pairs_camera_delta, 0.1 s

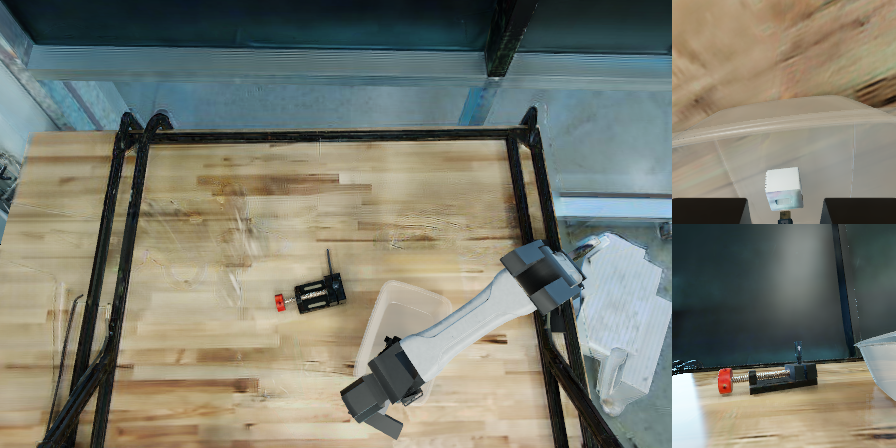R 134 230 998, 9 19 98, -89 -44 16, 8. Camera 1067, 0 -40 -92

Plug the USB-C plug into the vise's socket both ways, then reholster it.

position x=+0 y=+7 z=+8 rotation rx=+0.9 ry=+1.1 rz=-1.0 grip=-8
